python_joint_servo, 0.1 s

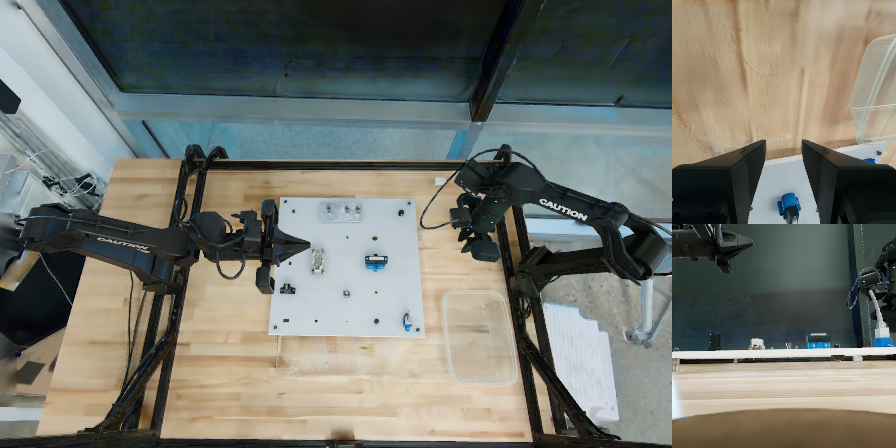R joints -46 70 45 -66 -20 -46, 163 -83 95, 24 25 -94, -4 97 25, 31. Camera 474 304 1031, 1 -43 -91, -100 -1 0
arm.servo_j([-0.799, 1.217, 0.783, -1.147, -0.355, -0.808])
arm.gripper.move(0.031)

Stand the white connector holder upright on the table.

arm.servo_j([-0.885, 1.259, 0.805, -1.103, -0.377, -0.886])
arm.gripper.move(0.032)
